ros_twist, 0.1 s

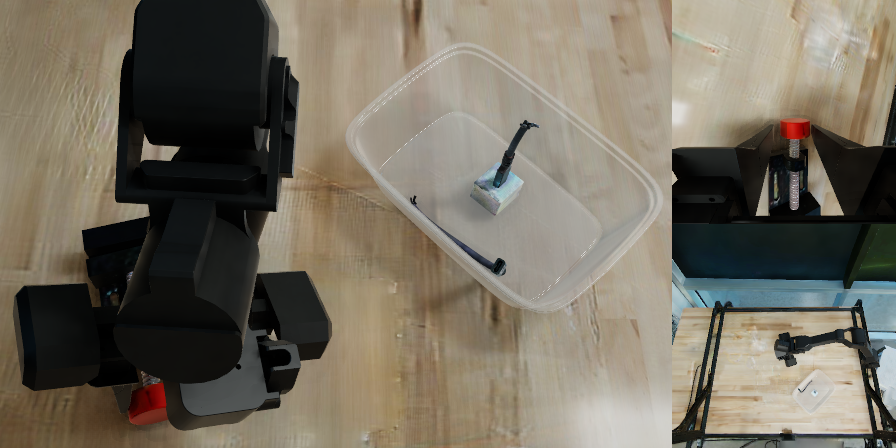R 483 -76 27, 35 -30 -89, 25 -88 40, 44. Camera 637 38 556, -47 1 -88, -1 100 1

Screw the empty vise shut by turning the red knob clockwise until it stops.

twist: {linear: {x: -0.004, y: 0.001, z: -0.011}, angular: {x: 0.07, y: 0.03, z: 0.03}}
gripper: {position: 0.042}
